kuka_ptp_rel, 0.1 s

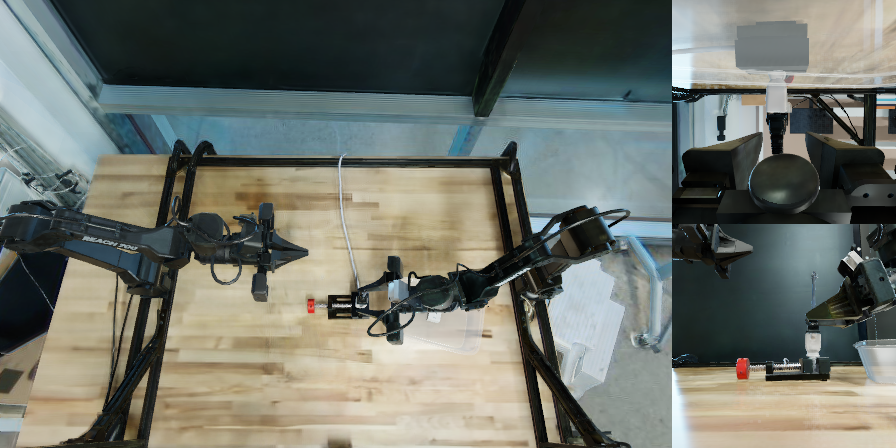R joints 15 98 28 51 17 5, 416 57 104, 95 -6 -32, 6 100 0, 44. Camera 478 305 1039, 0 -42 -91, -100 -1 0

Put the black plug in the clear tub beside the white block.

PTP_REL {A1 -0.02, A2 0.49, A3 -0.18, A4 0.68, A5 -0.02, A6 -0.01}
GRIP(43.4)
